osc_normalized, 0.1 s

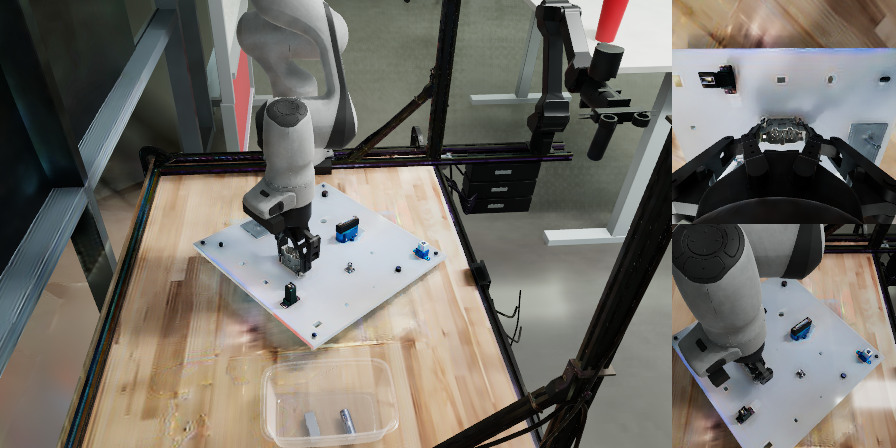R 450 -14 70, 0 -1 -100, -78 -63 1, 61. Camera 1304 16 845, -78 5 -63, 7 100 0

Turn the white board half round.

[-0.031, -0.018, 0.002, -0.001, -0.003, -0.134, 0.51]
